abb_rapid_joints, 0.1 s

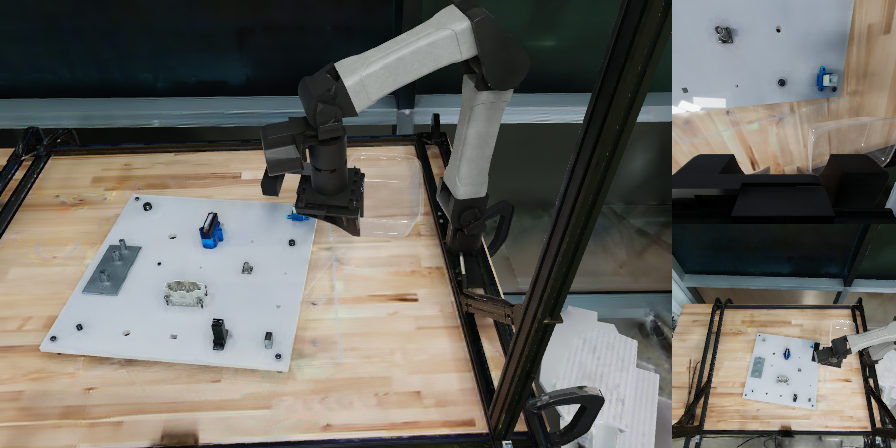R joints 11 88 65 -72 8 23, 197 30 108, -4 -16 -99, -19 -97 16, 40. Camera 260 744 727, -3 -75 -66, -100 4 0
MoveAbsJ [11.1,87.6,65.4,-72.1,8.4,22.8], vmax, fine, tool0;
g_MoveTo 39.9;

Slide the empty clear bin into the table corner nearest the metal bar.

MoveAbsJ [7.6,82.3,60.8,-72.9,11.1,17.7], vmax, fine, tool0;
g_MoveTo 39.8;
